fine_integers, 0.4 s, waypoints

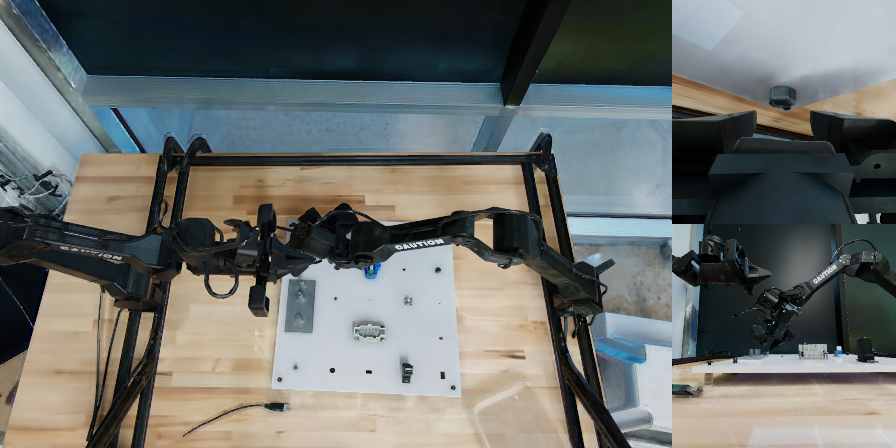R 565 -157 58, 47 -56 -68, 75 66 -2, 49. Camera 482 281 1044, 1 -42 -91, -100 0 -2
56459,-15741,5807,9670,21565,-4437,4870

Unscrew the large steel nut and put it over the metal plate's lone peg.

56383,-15720,4921,9727,21533,-4408,4984
